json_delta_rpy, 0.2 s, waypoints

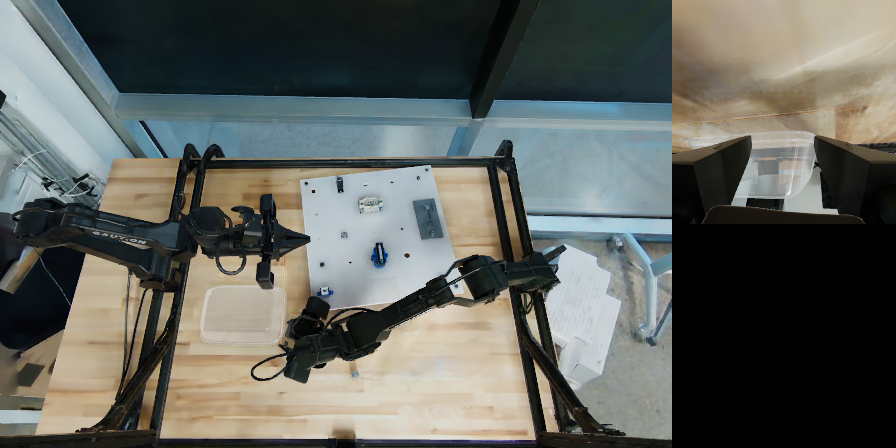R 600 130 34, 75 -23 -62, 30 95 1, 51. Camera 472 308 1024, 1 -43 -90, -100 1 -1

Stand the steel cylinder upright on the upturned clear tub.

{"arm": {"position": {"x": -27.3, "y": -1.4, "z": -0.3}, "rotation": {"roll": -0.1, "pitch": 3.4, "yaw": 1.0}, "grip": 0.65}}
